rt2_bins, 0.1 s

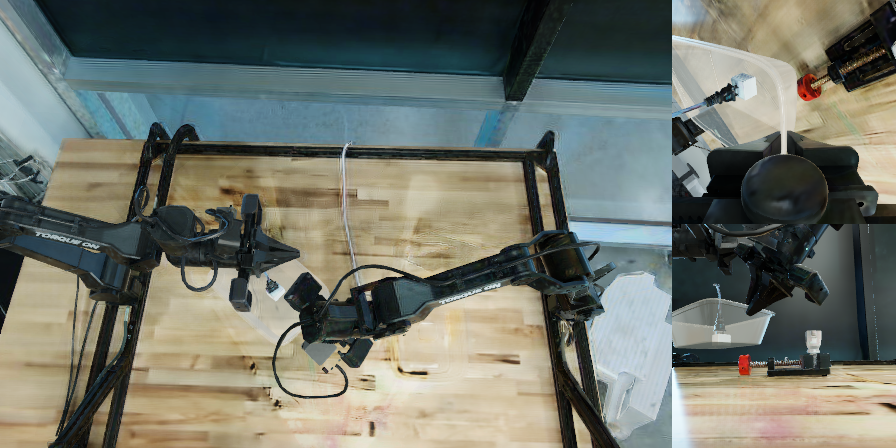R 521 75 114, 59 -15 -79, -64 51 -57, 5. Camera 456 300 1024, 2 -42 -91, -100 -4 0

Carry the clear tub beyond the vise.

0 138 134 127 129 128 131 255
